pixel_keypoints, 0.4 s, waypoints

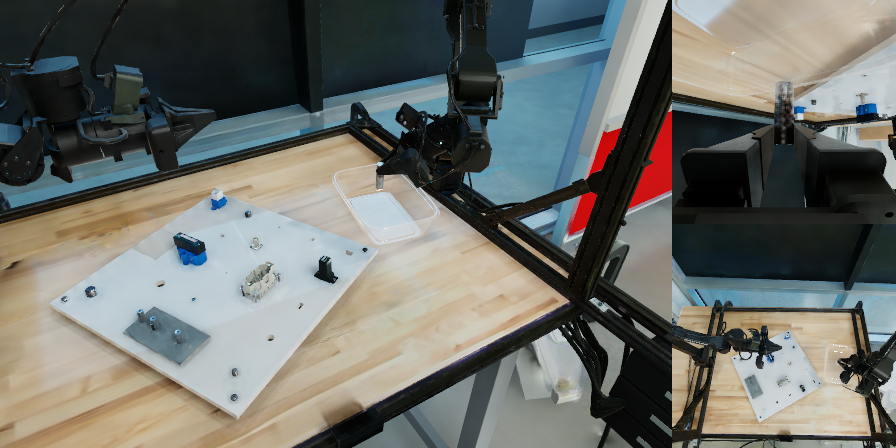R 88 -105 926, -79 40 47, -19 57 -80, 16. Camera 588, 0 -81 -59

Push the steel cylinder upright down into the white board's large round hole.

R535418419478450418475458430
